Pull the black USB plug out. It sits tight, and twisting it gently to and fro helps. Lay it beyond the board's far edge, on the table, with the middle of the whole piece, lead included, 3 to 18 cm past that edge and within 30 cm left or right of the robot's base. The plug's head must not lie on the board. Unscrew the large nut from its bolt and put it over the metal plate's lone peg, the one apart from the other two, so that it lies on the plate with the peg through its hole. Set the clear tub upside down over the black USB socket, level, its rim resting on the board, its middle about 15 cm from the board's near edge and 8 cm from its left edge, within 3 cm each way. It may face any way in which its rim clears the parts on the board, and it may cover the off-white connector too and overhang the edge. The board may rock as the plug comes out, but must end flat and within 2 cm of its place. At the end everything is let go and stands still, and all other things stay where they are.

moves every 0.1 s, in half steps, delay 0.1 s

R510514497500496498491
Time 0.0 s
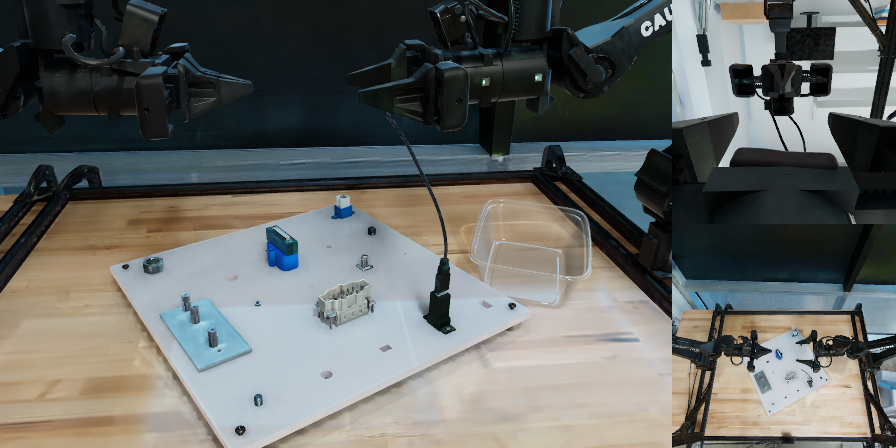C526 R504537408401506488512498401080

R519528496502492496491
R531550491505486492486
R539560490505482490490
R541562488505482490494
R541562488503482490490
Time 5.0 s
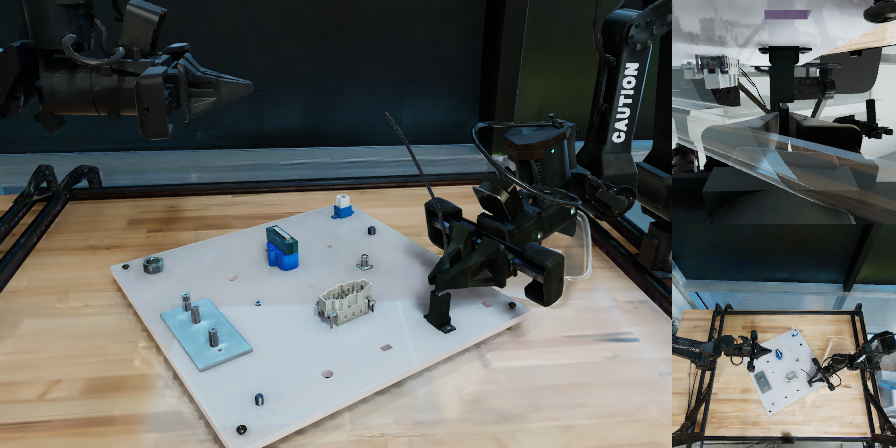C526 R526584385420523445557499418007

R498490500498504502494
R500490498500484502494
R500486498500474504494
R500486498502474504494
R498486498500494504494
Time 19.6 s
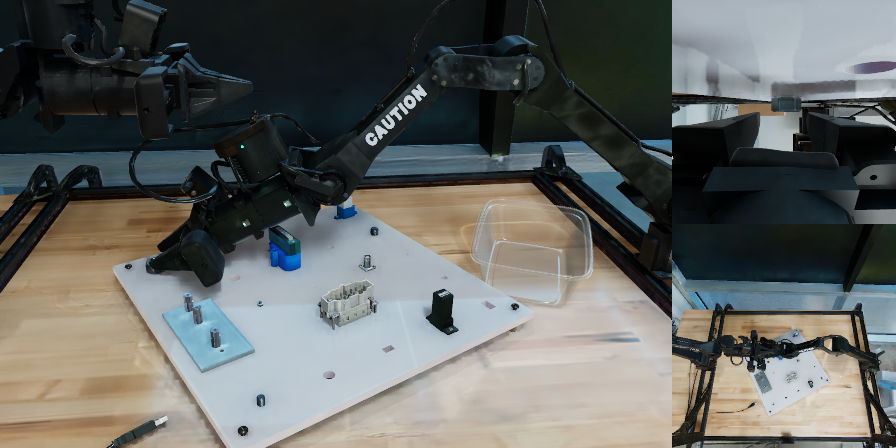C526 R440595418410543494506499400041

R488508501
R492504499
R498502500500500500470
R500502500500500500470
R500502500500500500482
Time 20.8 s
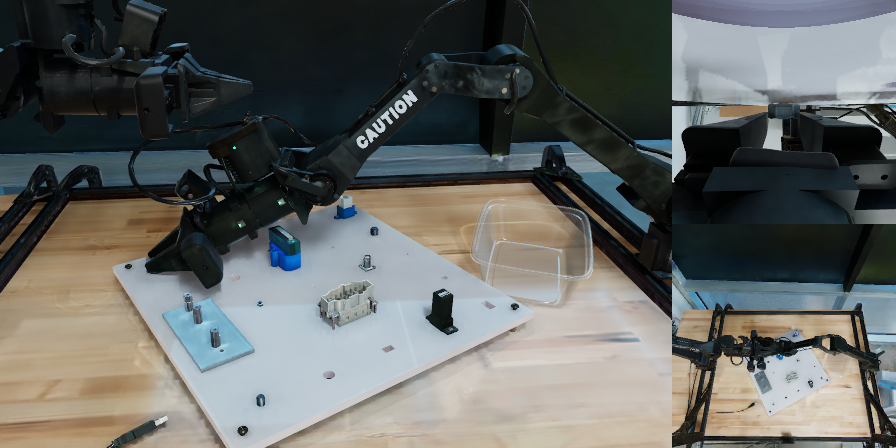C526 R439596417412543482519499402026

R500500498502460500490
R502502496502460500490
R502498496502460500490
R502500498502460498490
R502500498502460500490
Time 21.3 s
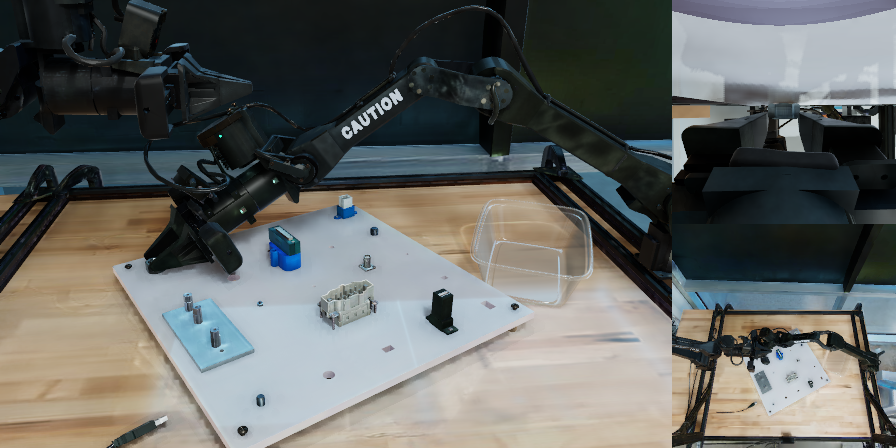C526 R439596416423543453552498414026

R502500496502460500490
R502500498502476500514
R502500498500492500511
R500500500498500500508
hold
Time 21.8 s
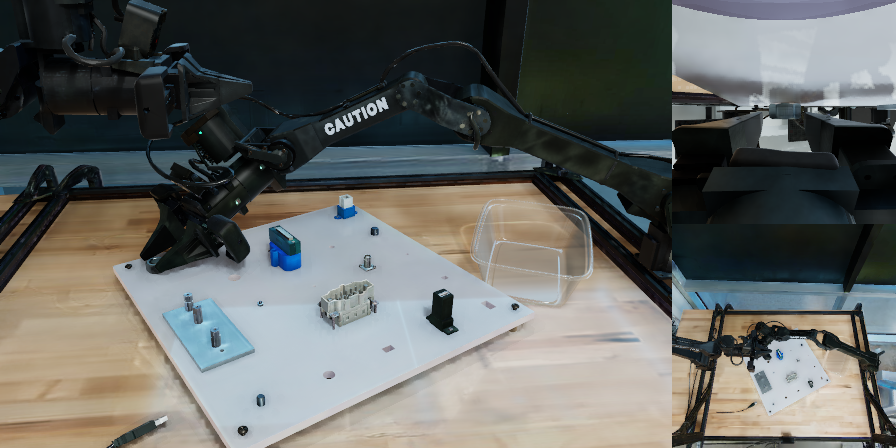C526 R440596416434543438568498427037

hold
hold
R500502500500516500500
R498500502500532500500
R496502504498540500500
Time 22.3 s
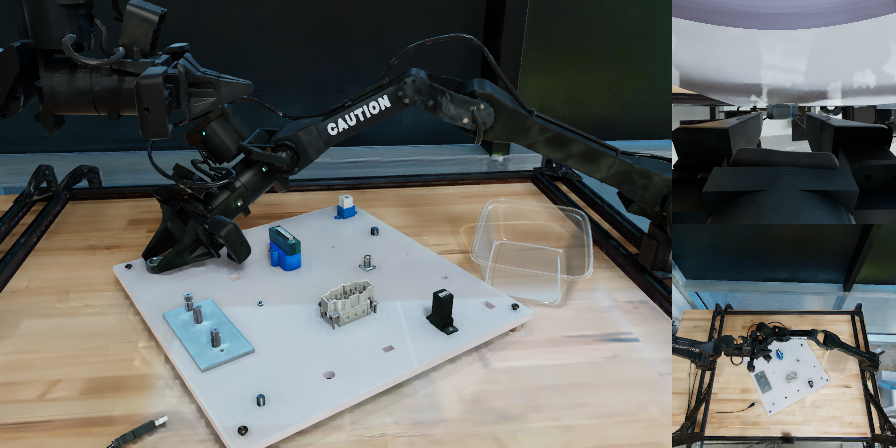C526 R440596416433543439567498425037

R496498504498540500500
R498500502498540500500
R498498504498542502500
R500500504498540502500
R500500504498540500500
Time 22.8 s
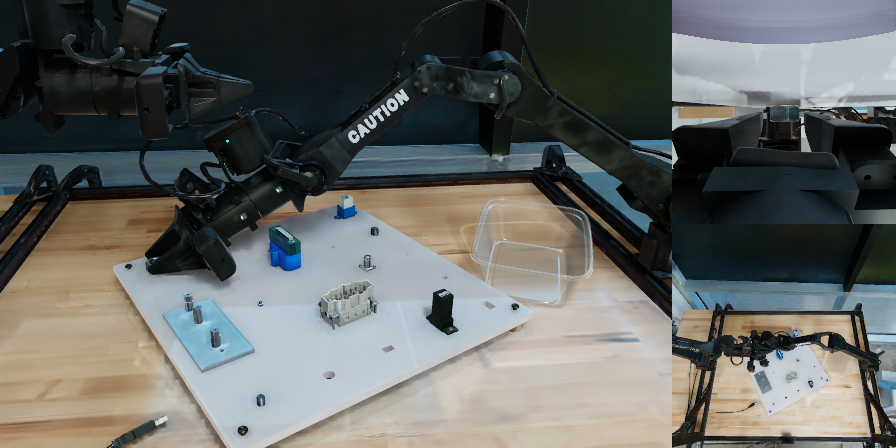C526 R439597417415543470533499406037

R500500504498540500500
R500498504498540500500
R500500504498526500475
R500500502500510500475
R500498504500500500485
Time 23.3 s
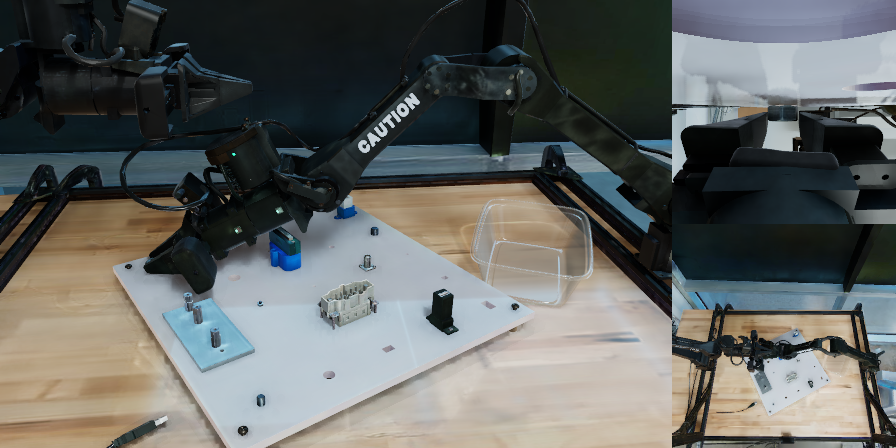C526 R438597417410543495505499400026

R500500500500498500487
R500496502500500500487
R500500502500500500487
R500498500502484500490
R500500500502468500490
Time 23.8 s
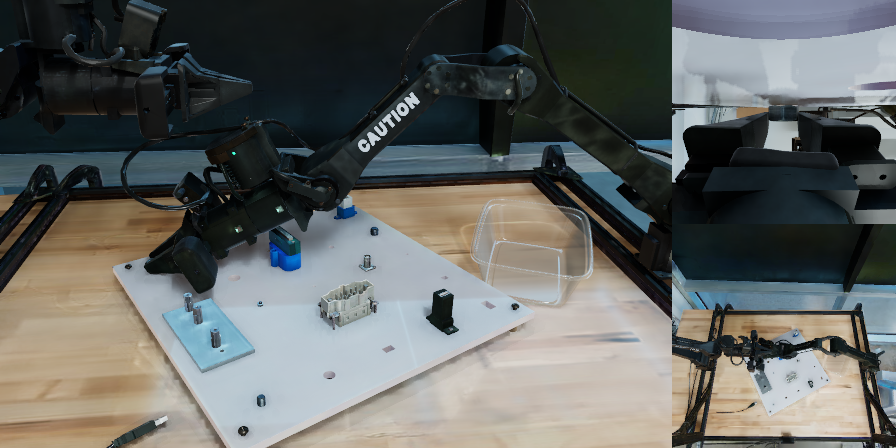C526 R438597417410544493508499400025

R500498498502460500490
R500498498502460500490
R502498496502460500490
R502496500502462500490
R502492498502462500490
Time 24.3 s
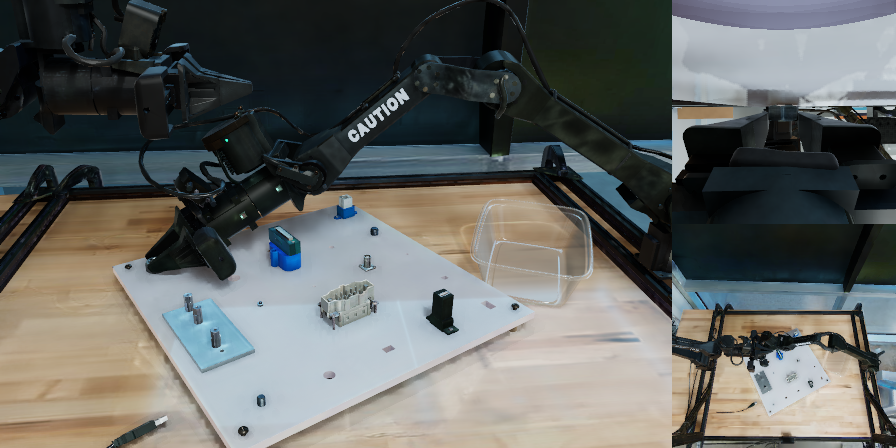C526 R439597416416544466537499407025

R502492498502460500490
R502490498502460500490
R504490498502460500490
R502496498500476500490
R502498500500492502490
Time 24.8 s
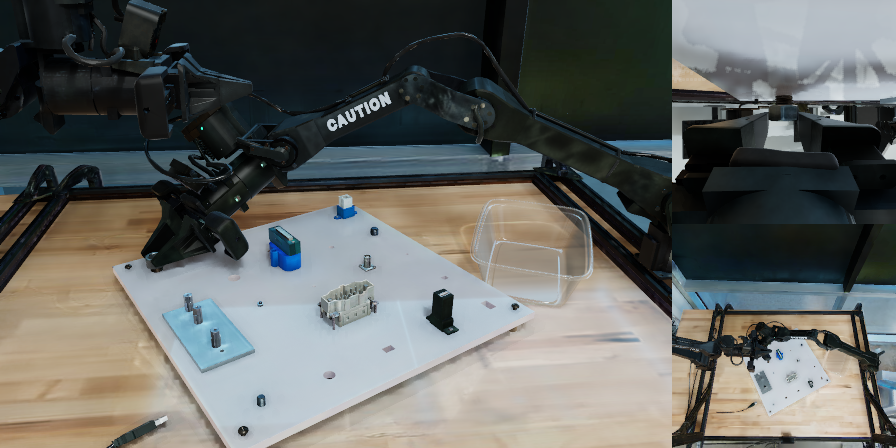C526 R440595416434543439567498426025

hold
hold
hold
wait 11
R498490500
R500482500498500502490
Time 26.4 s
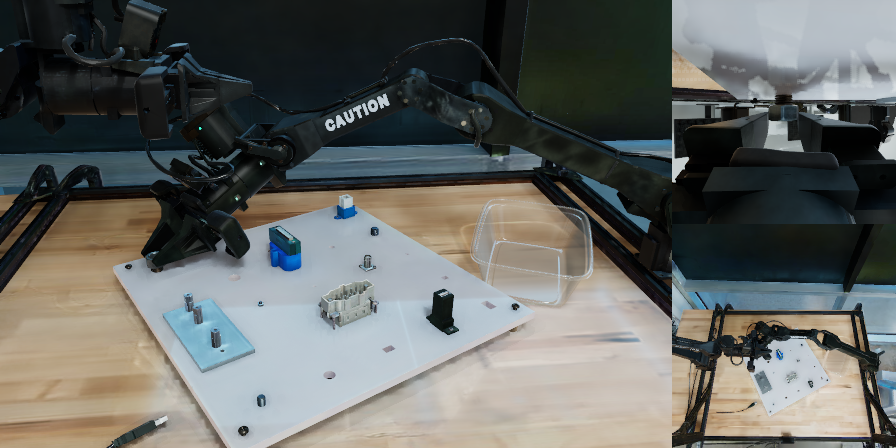C526 R440595416435543438568498427025

R500472502496500504490
R500474500495500506490
R500476500496500504490
R500480500498500504490
R509486491
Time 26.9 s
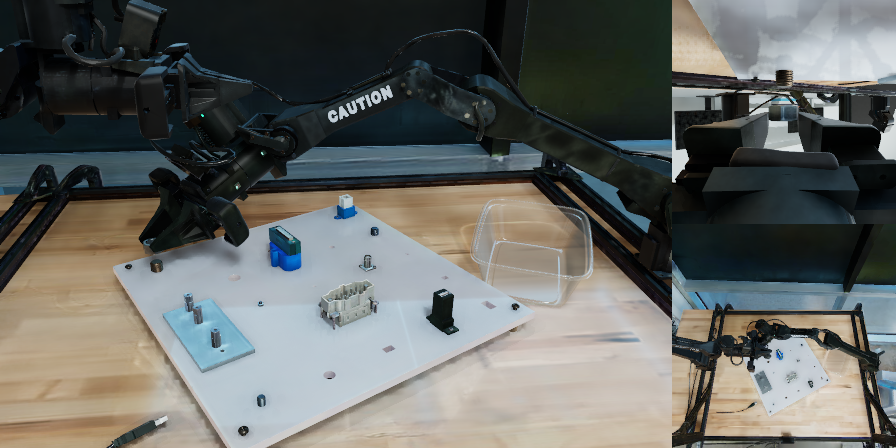C526 R440589416433539436568498427025

R518494482500504502490
R532500461498506500490
R543498450498510500490
R534496459500508500490
R530496459500508502490
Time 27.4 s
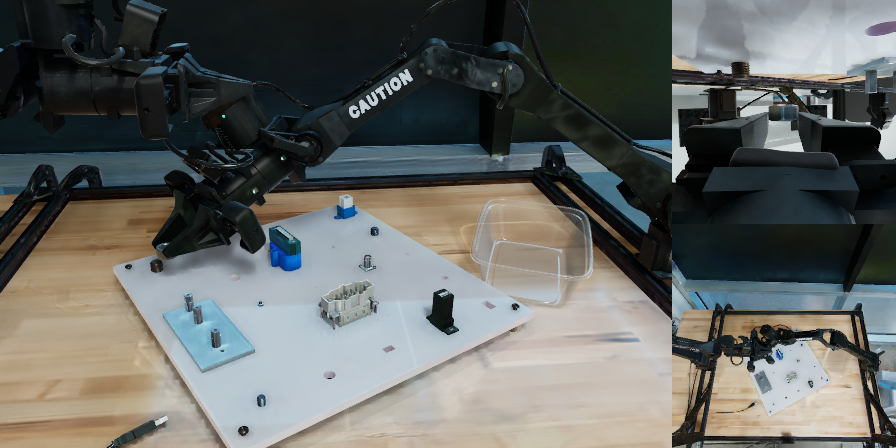C526 R447588408431538439565498424025

R535496453500510500490
R538498446500512500490
R536498441500512500490
R536498439498510500490
R532500443500510498490
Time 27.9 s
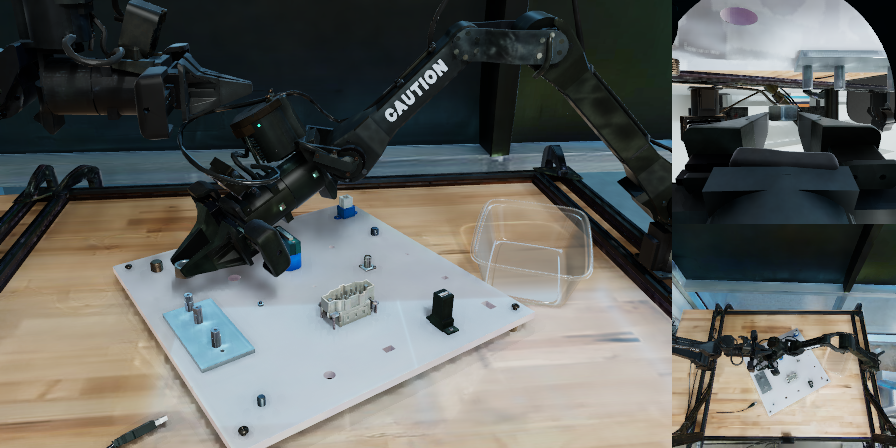C526 R456587395426539446559499419025

R530500443500508498490
R527502448502506496490
R523502454
R516500465
R513504475500502498490
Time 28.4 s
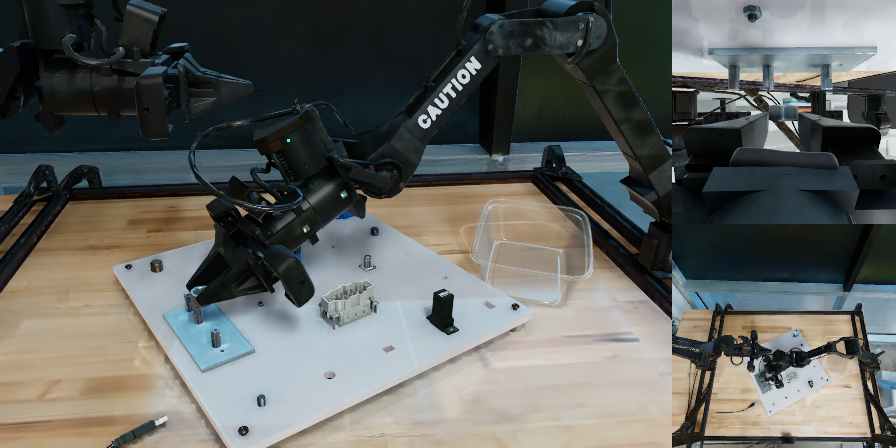C526 R462587383424541449555499417025

R512504479
R510502481
R508502485
R505502486500500498490
R505502490
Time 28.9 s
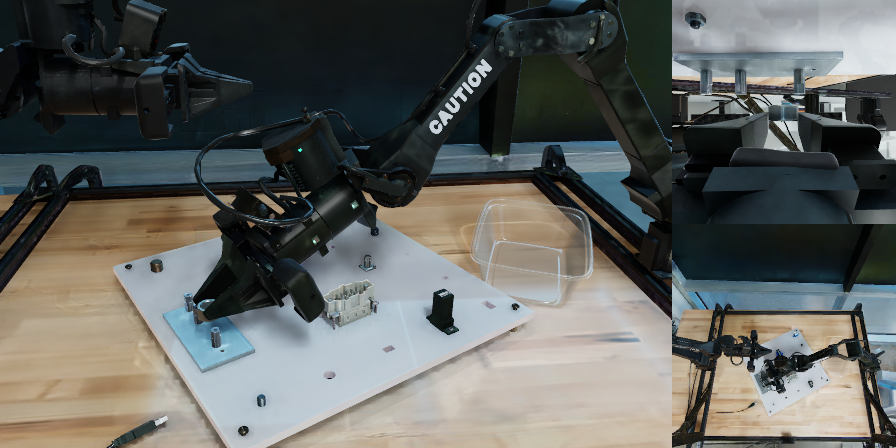C526 R465588377424542450554499416025

R503500492
R503502492
R505502492
R505502492
hold
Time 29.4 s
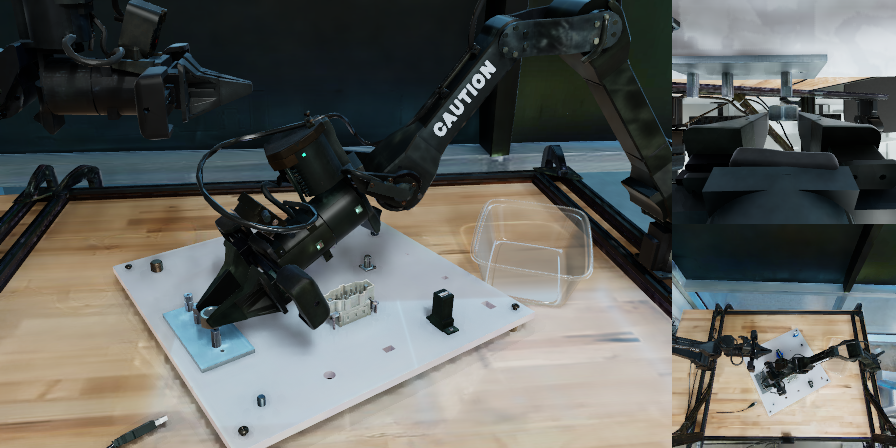C526 R466588375425543450555498416025

hold
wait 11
R502506500
R502510496
R502518498
R500518500
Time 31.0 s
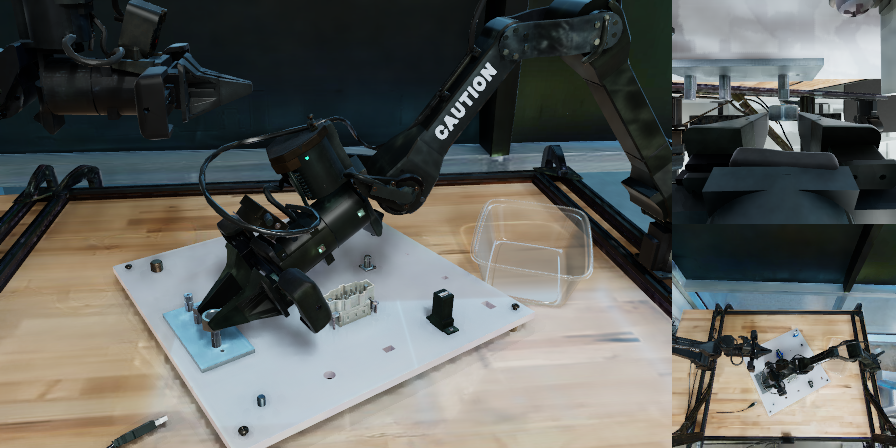C526 R467589374425543450555499416025

R500516500
R500514500
R500512502
R500514500
R500516500
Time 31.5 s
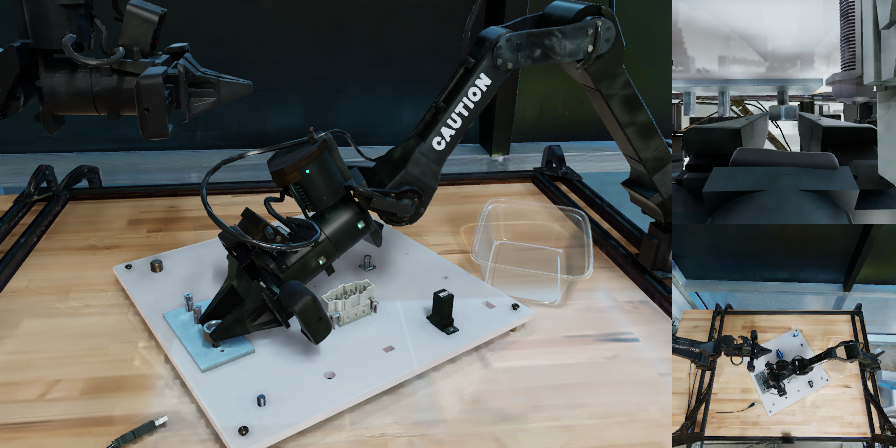C526 R467593374424543450554499416025

R500512500
R500506500
hold
hold
hold
R500500500502498500516
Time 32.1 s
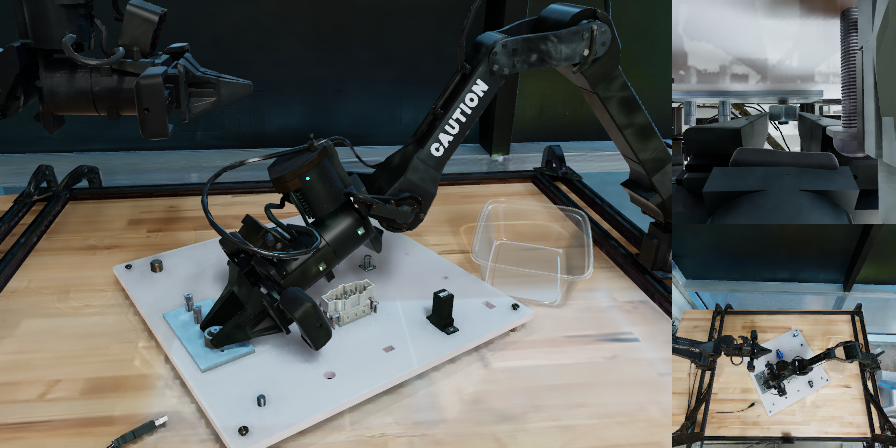C526 R467594374424543450554499416025

R500500500502498500516
R500500502500500500513
hold
hold
hold
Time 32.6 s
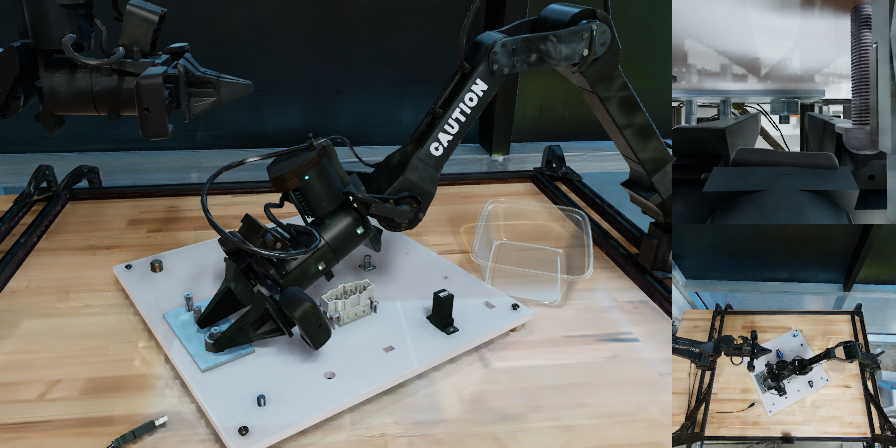C526 R467594375425543450555499416040

hold
R506490501
R512480505
R527464511503504494500
R538452518505508490500
R555452518508514483500
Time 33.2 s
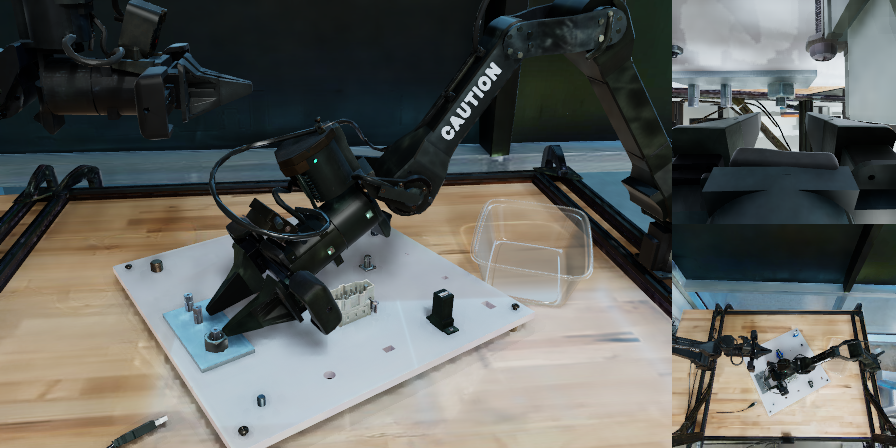C526 R470589376425545451554499416040

R564460519510520477500
R566466519511524475500
R564466519511524475500
R545478515508516483500
R545478513510516483500
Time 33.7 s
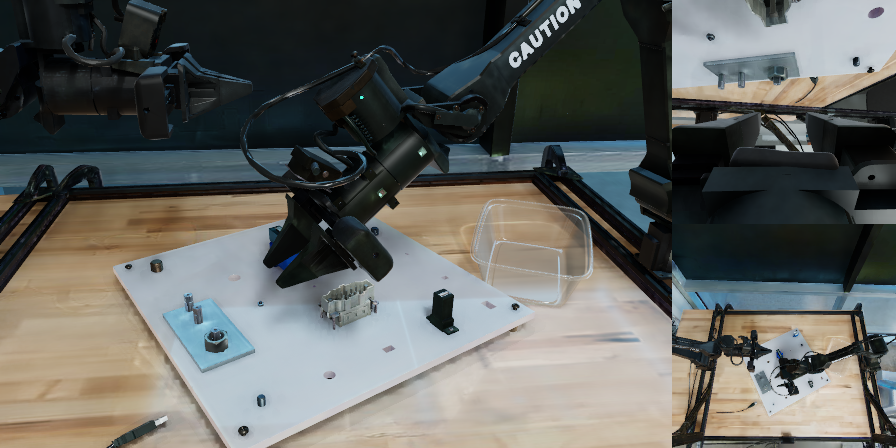C526 R485578380428562469538498408040

R555474514510520479500
R545476513508518483500
R547478515508518483500
R557474516510520479500
R545478513508516483500
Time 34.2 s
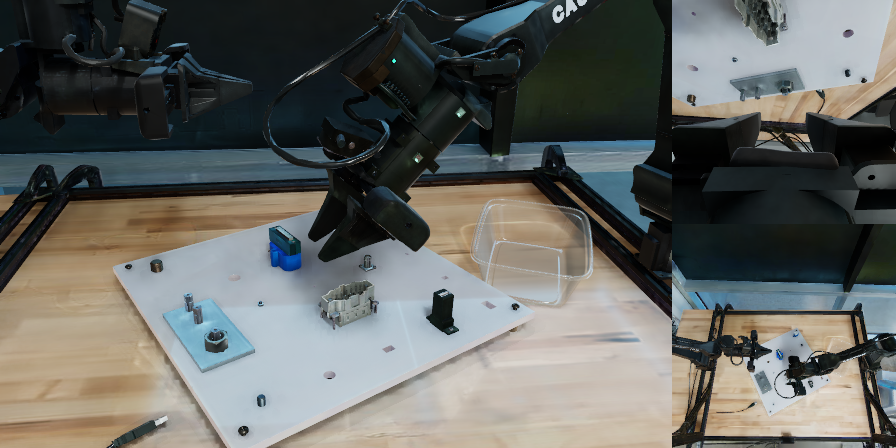C526 R496572384435575485524502403040

R549490513508516483500
R563498516510518479500
R553498511508516483500
R551504513508516485500
R561510516510518481500
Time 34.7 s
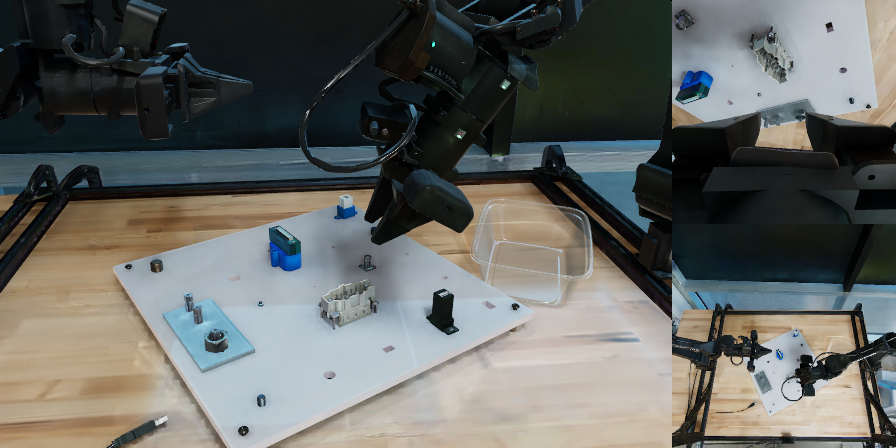C526 R510570387447585500511507401040

R559514514510516481500
R559514514508516481500
R567514515508518481500
R561514514508516483500
R559514514510516483500
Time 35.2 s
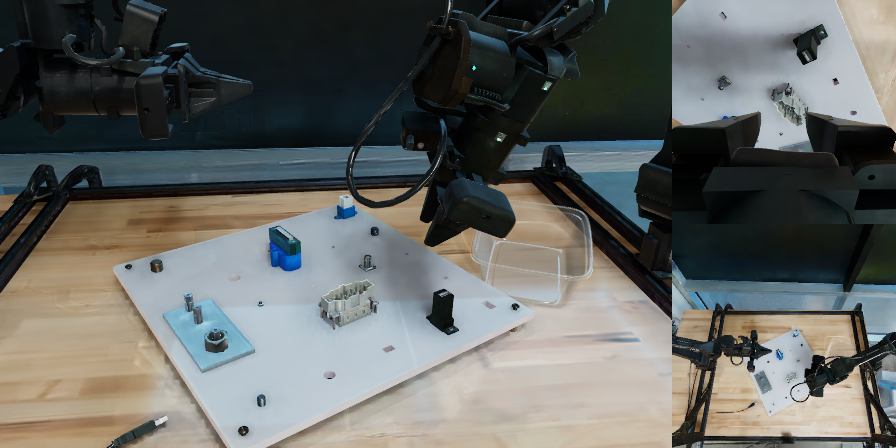C526 R525573391462591514497514401040

R565514515510518479500
R559512514510518481500
R561512514510518481500
R567514515510518481500
R561514514508516483500
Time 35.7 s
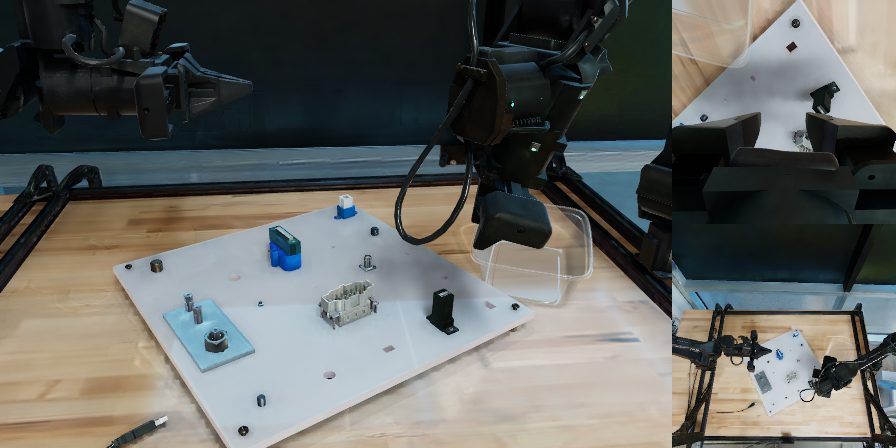C526 R540575394479594527486524404040

R555516514508516481500
R553518513508516481500
R551518515510516483500
R527510509505508490500
R515514508505508490500
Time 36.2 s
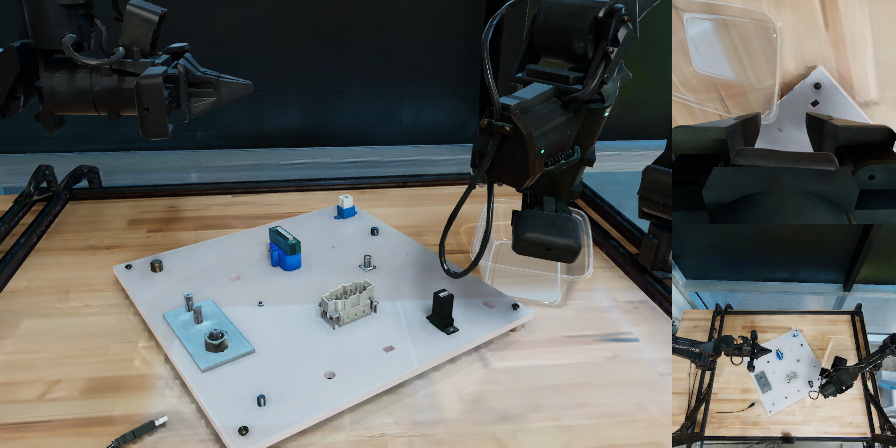C526 R553579398498593536477534409040

R513520509505510488500
R515522512505510488500
R511516509505508490500
R509514507505506492500
R508510505503504494500
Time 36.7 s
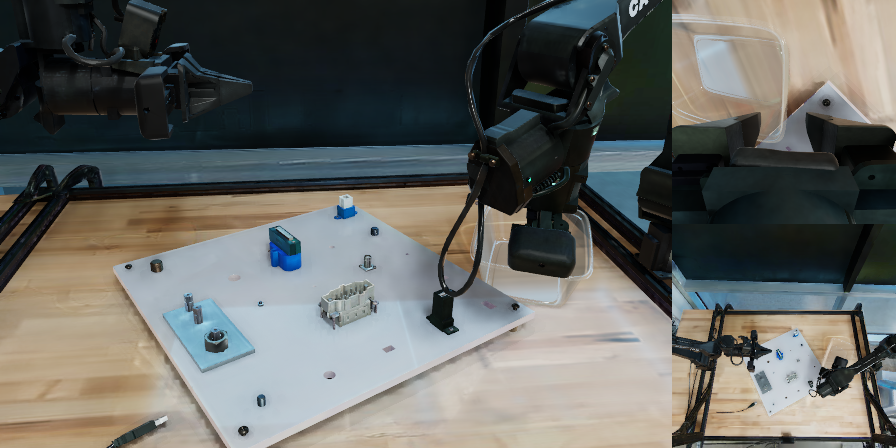C526 R556583400507592538473539412040

R504508502500502496500
R502510504500504496500
R502512504502504496500
R502512504503504494500
R502508504
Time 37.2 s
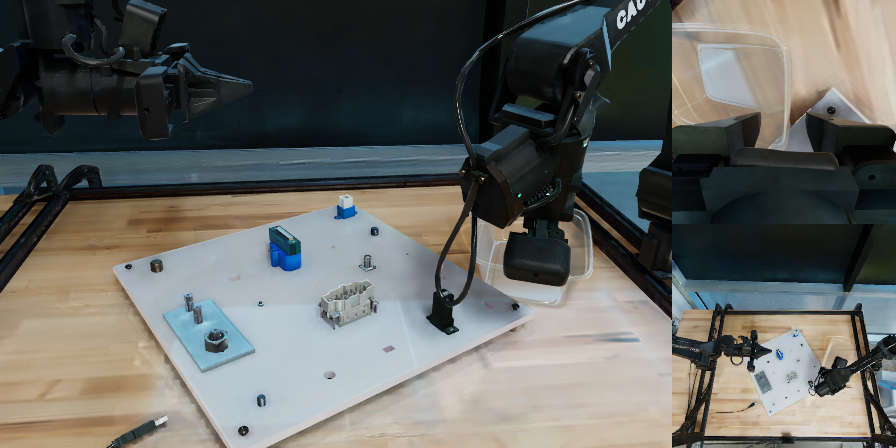C526 R557585401512591540472542414040

hold
hold
hold
hold
R502512504
R503522508
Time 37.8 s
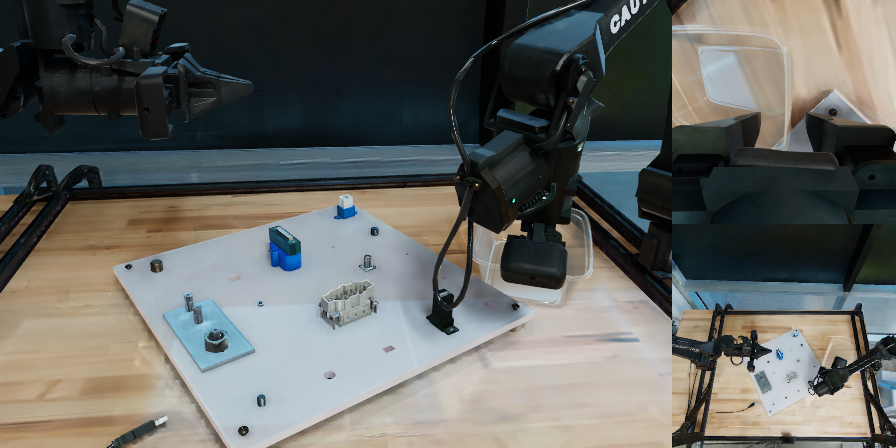C526 R557586402514591540471543414040

R506540517
R506552523
R506548521
R503534514
R501516506502500500461
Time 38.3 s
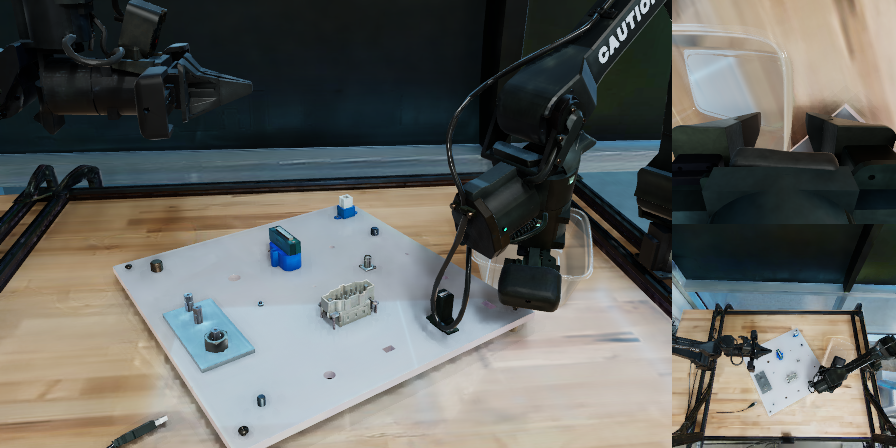C526 R558596406514591540471542414040

R502506502502500500461
R500500500500500500474
R500500500500500500494
hold
hold
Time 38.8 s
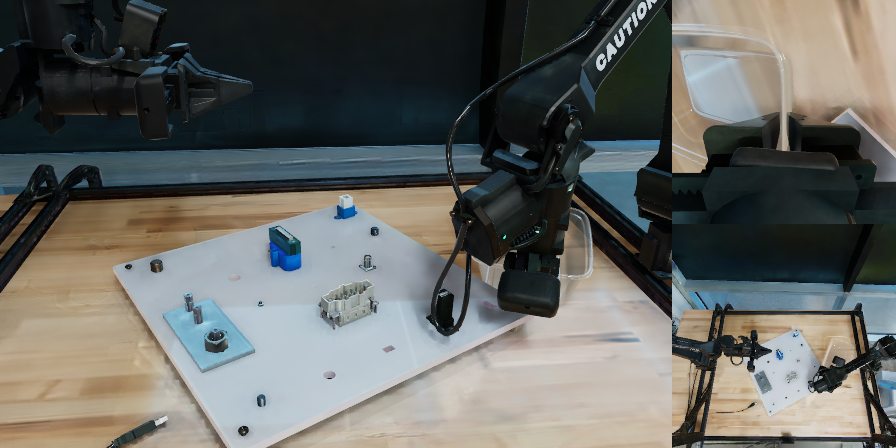C526 R558598407514590541471543414005

hold
R498482500498500502496
R496466500496502504496
R490438495487504511496
R488420495482504514496
R488418495476504518496
R490428497474506521496
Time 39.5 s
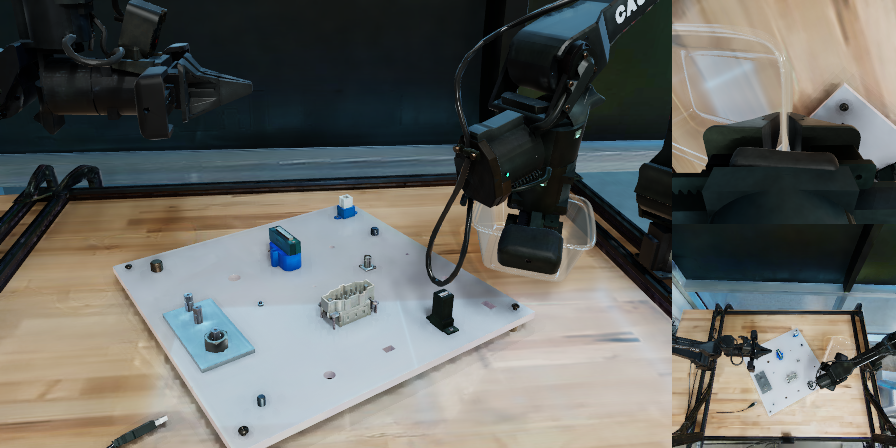C526 R556585406508595532466532412005

R492440497470506523496
R494446499469506525496
R496448498467506525496
R496448498467508525496
R496448498468508523496
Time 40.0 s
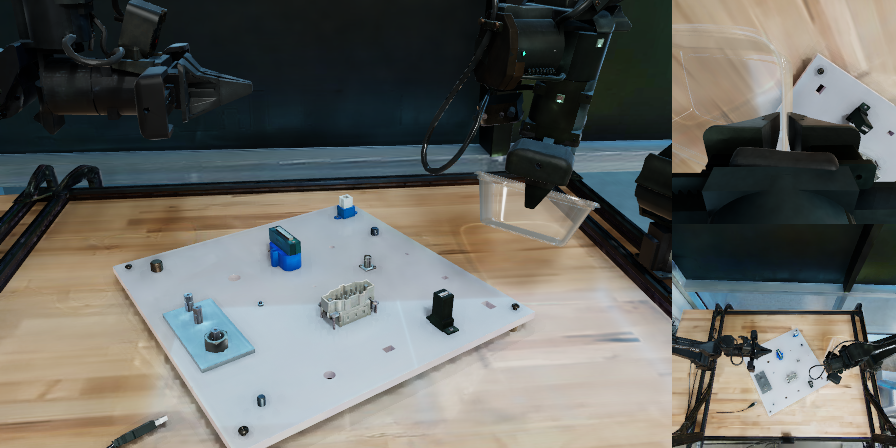C526 R555571405491599509458504409005

R494446497467506525496
R494446497469506525496
R494446497469506525496
R494446497469506525496
R494446497467506525496
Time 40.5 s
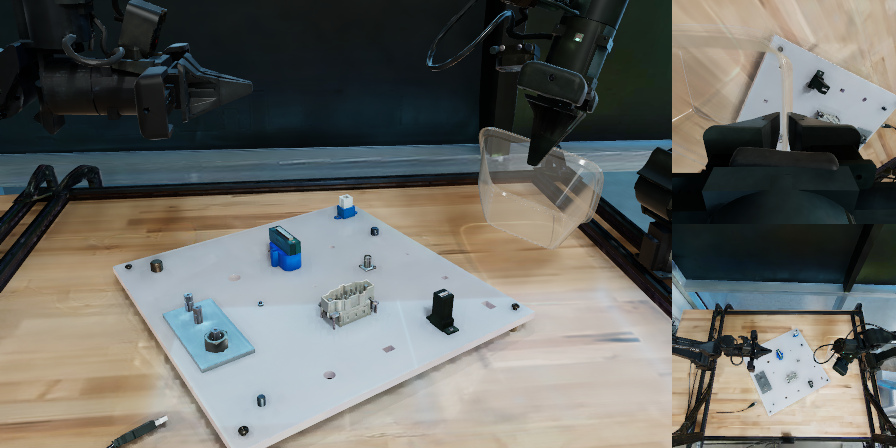C526 R553556405468593481454467417005

R494446497467506525496
R494446497467506525496
R494446497469508525496
R496446498469508525496
R492448497469506525496
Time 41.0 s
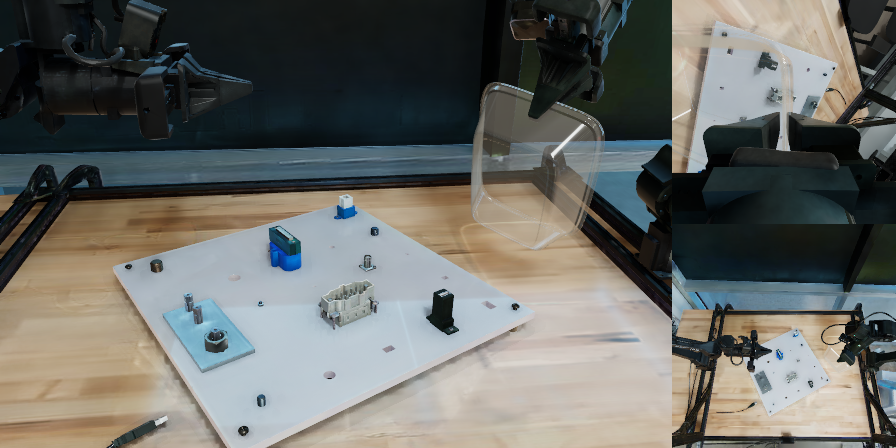C526 R551543405448575460460437434005

R490450495467506525496
R479462492467506525496
R469474493467506525496
R457486490467506525496
R449494489469506525496
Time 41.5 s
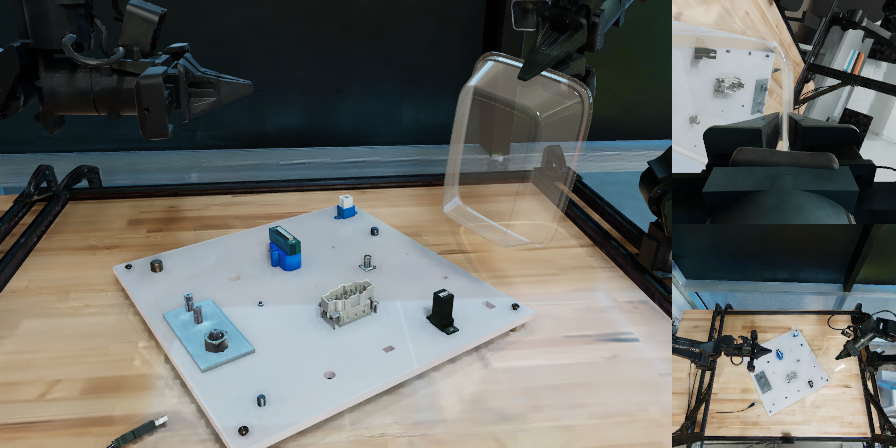C526 R546533404431548446472414458005

R445498488467506525496
R447496489467506525496
R444498480467506525496
R440498474467508525496
R439502468470508523496
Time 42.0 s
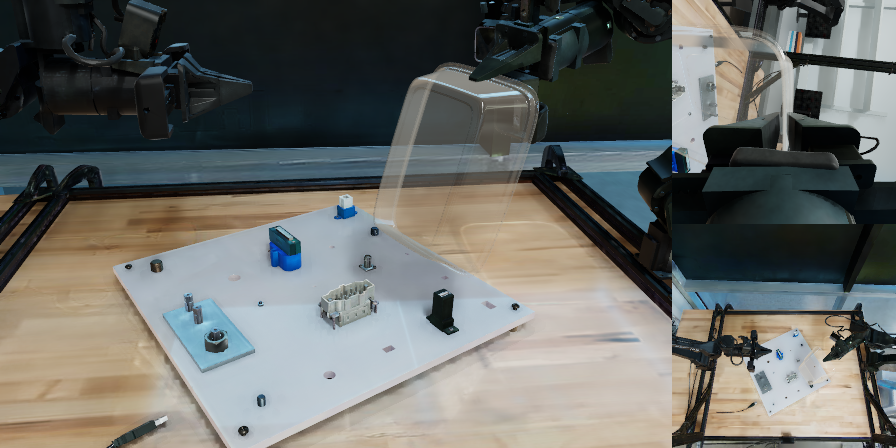C526 R533533401421519441489402483005

R437502464472506521496
R458502474480504514496
R460512474485504511496
R453524469489502509496
R468518477493502507496
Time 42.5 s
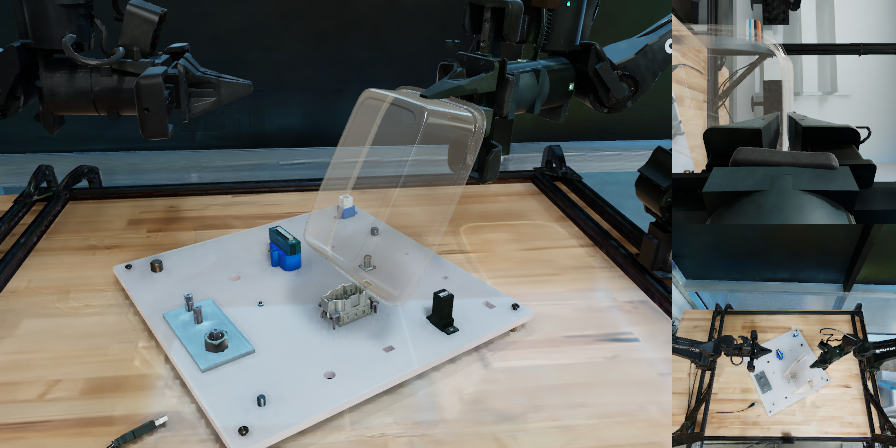C526 R519536392417495445504400503005

R471522485
R468532481
R472530481
R477522486
R479522486
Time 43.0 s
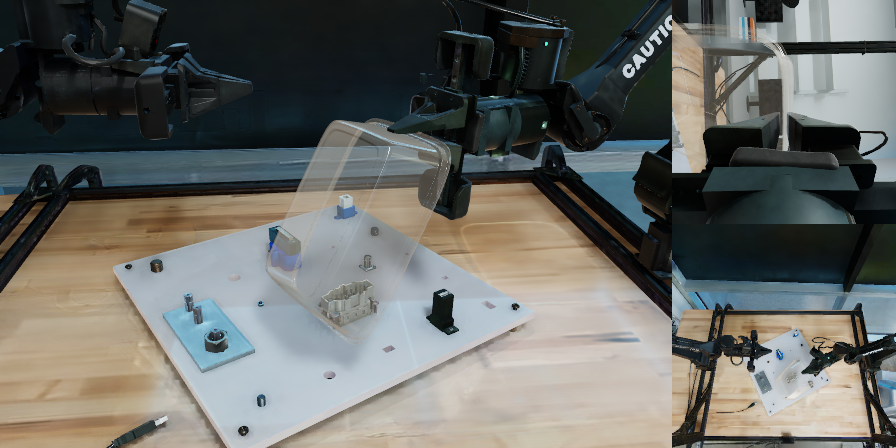C526 R512543387416492446506400505005

R481518488
R485514490
R489510493
R492506495
R492506495
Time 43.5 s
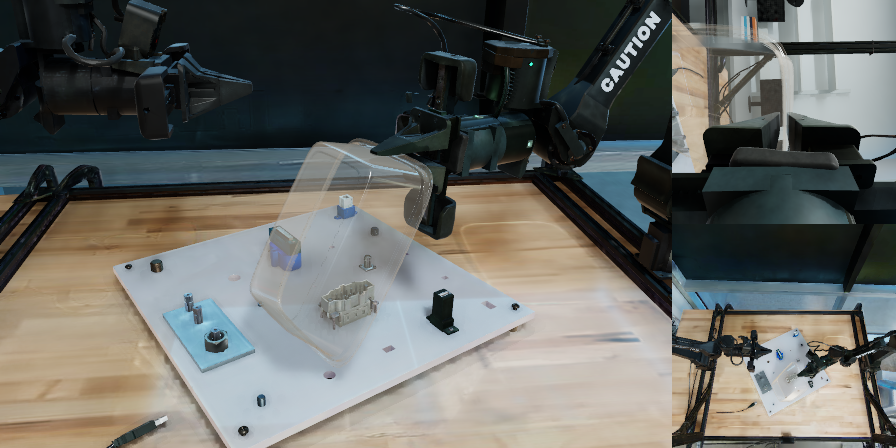C526 R508547385416492446506400505005

R492508495
R490508495
R492506495
R494502495
hold
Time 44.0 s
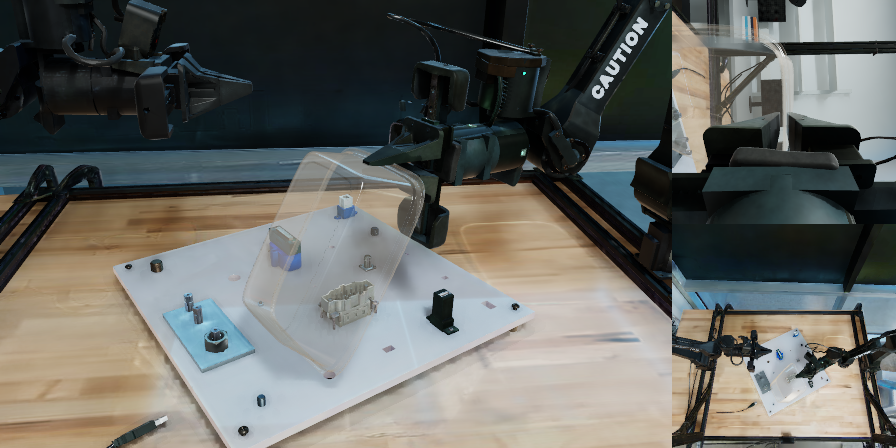C526 R506549384416492446506400505005

hold
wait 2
R504506502498500502496
R510514503
R512518503498498502496
R512518503500498504496
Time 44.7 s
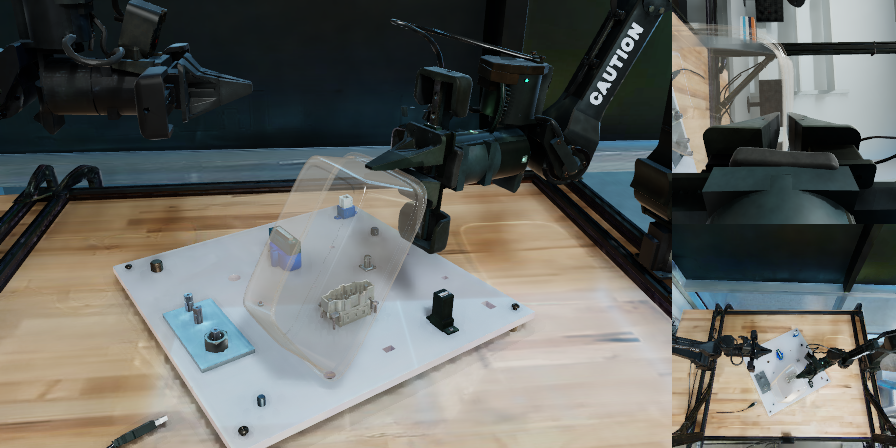C526 R507550384417491446507400506005

R517520510502498496496
R525522515507500491496
R532528521514500479520
R538536524519502470520
R534546522522502464540
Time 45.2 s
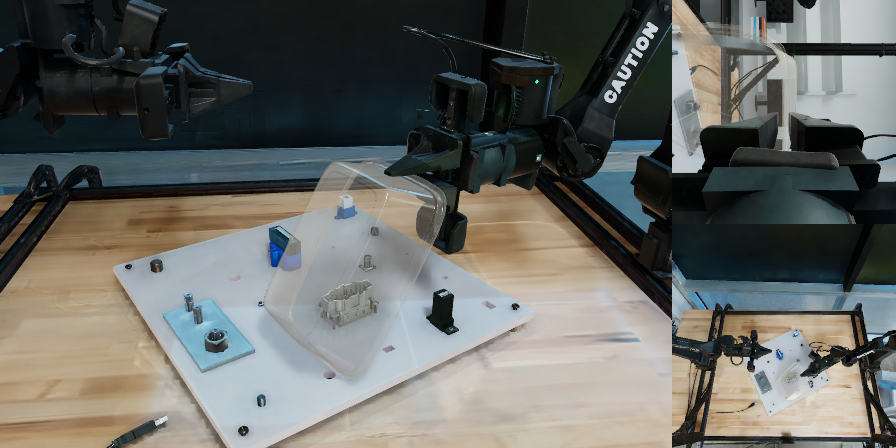C526 R512553387416496445504400502009

R528542517522500466530
R523548514522500466540
R521556514522500466526
R517566512521502468520
R515570512521502470508
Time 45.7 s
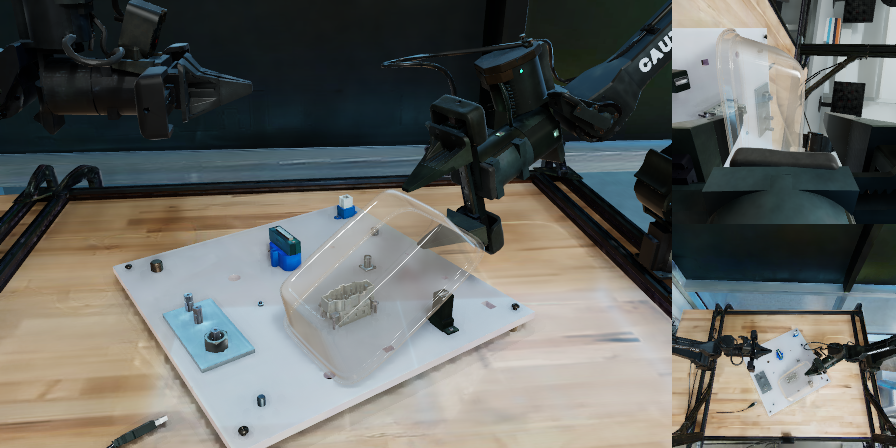C526 R519566391421533448472405483072

R513566509517500476500
R513558511512500481500
R513548509507500489500
R513544509505500494500
R515538510
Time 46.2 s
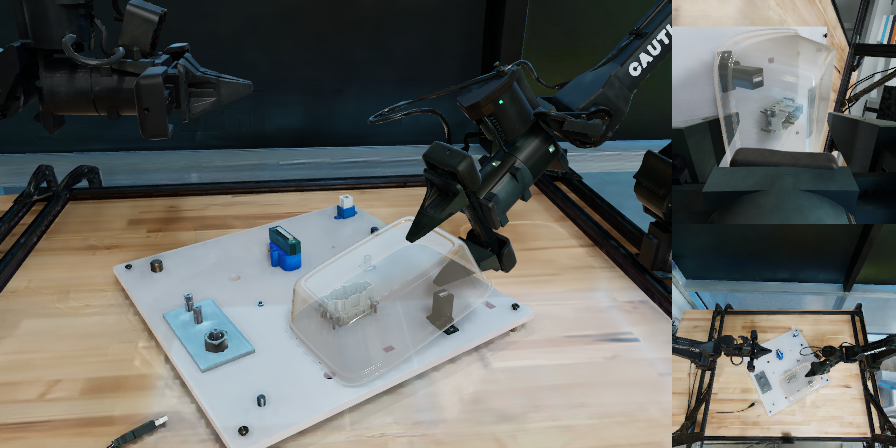C526 R523583394430554454454416471079

R517532512502500498500
R524520517
R530510519
R538498524500500496500
R542488526503500494500
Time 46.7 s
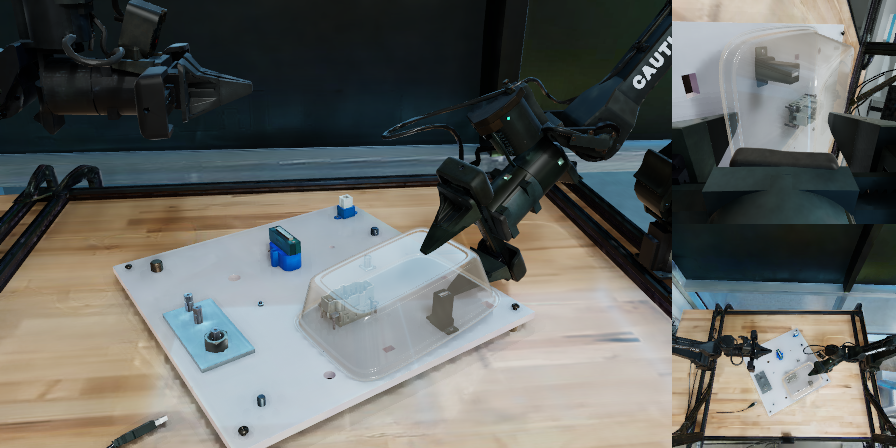C526 R528587398430555455454416470080

R540458524507500489500
R538432522512500483500
R530432517512500483500
R523446512509502487500
R512472505505500492500
